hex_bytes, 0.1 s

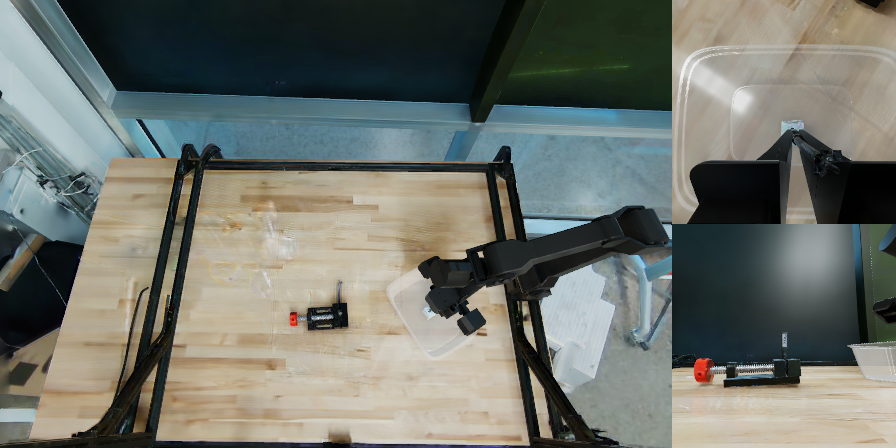R 243 976 236, -34 92 -19, -51 -1 86, 4. Camera 1038, 0 91 42, 100 0 0

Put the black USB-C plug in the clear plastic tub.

8087FD80A800800800FFF
